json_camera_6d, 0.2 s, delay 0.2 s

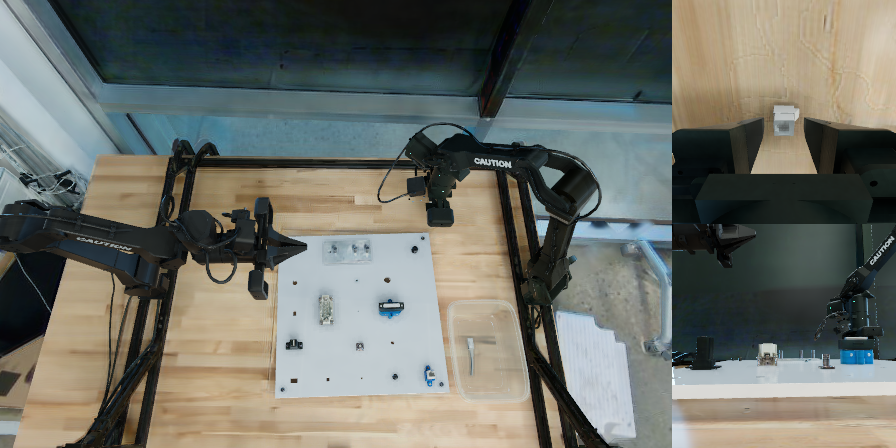R 255 -51 1146, 0 43 90, -2 90 -43, 35. Camera 1049, 0 -42 -91
{"arm": {"position": [0.255, -0.051, 1.146], "rotation": [1.000, 0.015, -0.010, -0.018, 0.905, -0.425], "gripper": 0.035}}

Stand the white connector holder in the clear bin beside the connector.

{"arm": {"position": [0.255, -0.047, 1.153], "rotation": [1.000, 0.015, -0.013, -0.019, 0.904, -0.427], "gripper": 0.000}}
